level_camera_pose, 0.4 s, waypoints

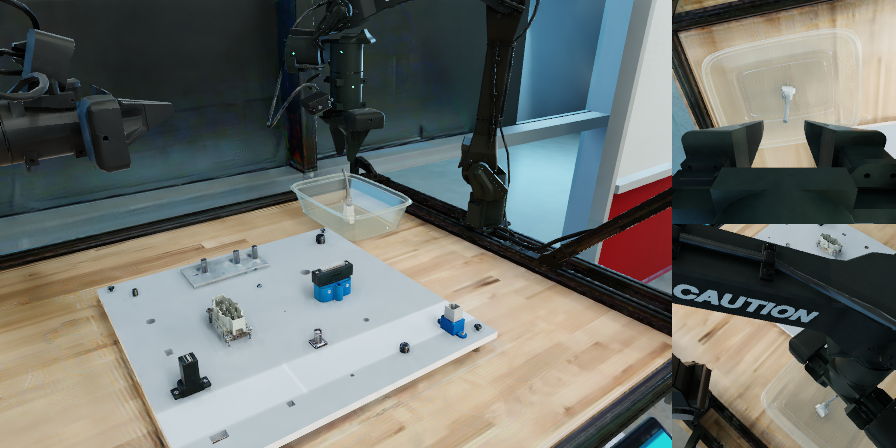R 18 254 924, -1 100 0, 41 1 -91, 43. Camera 396, 0 40 92, 100 0 0
R504564481499600500541501409043

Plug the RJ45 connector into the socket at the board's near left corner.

R506565482500600500542500409042
